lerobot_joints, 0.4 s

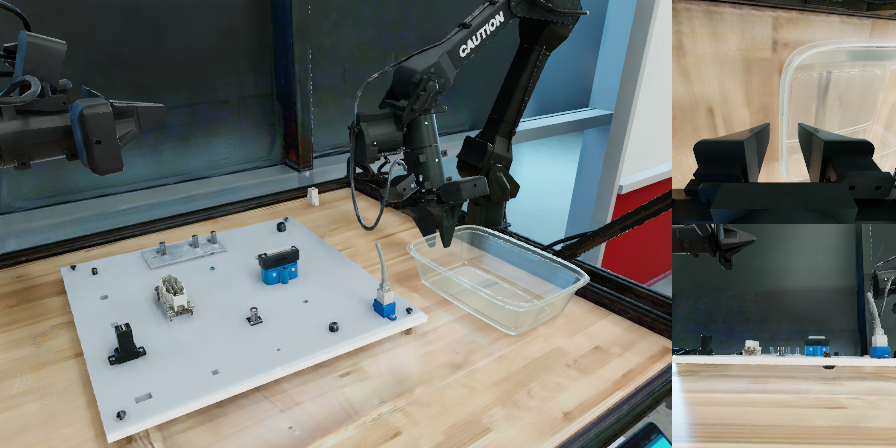R joints -12 68 31 -58 -21 -13, 145 32 51, 1 36 -93, -1 93 36, 28. Camera 699 557 402, -52 -76 -40, -83 56 0
{"j1.pos": -11.9, "j2.pos": 67.7, "j3.pos": 31.4, "j4.pos": -57.5, "j5.pos": -20.7, "j6.pos": -13.1, "grip.pos": 36}

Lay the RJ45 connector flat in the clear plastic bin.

{"j1.pos": -13.1, "j2.pos": 67.4, "j3.pos": 32.8, "j4.pos": -59.6, "j5.pos": -20.7, "j6.pos": -14.3, "grip.pos": 40}
